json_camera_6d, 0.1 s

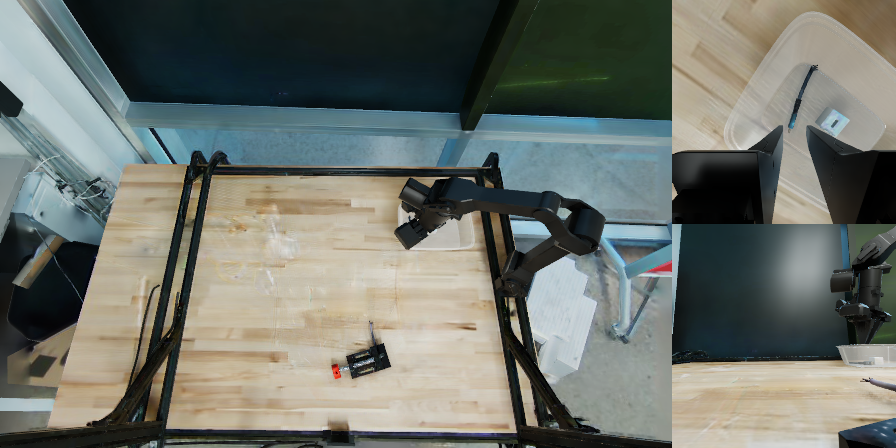R 237 16 1061, -8 30 95, 82 -53 23, 21. Camera 1036, 0 -43 -90
{"arm": {"position": [0.237, 0.016, 1.061], "rotation": [-0.571, -0.795, 0.206, 0.817, -0.527, 0.234], "gripper": 0.021}}

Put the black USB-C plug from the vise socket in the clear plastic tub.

{"arm": {"position": [0.236, 0.009, 1.047], "rotation": [-0.570, -0.796, 0.205, 0.818, -0.526, 0.232], "gripper": 0.022}}
